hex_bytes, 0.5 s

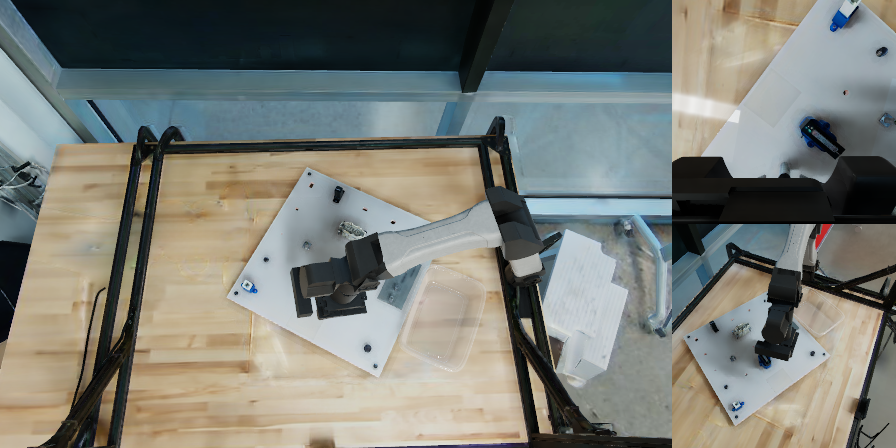R 35 969 246, -24 97 -4, -19 -1 98, 42. Camera 1046, 0 92 40, 100 0 0

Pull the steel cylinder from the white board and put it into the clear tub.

7FE7FC8028008008006D5
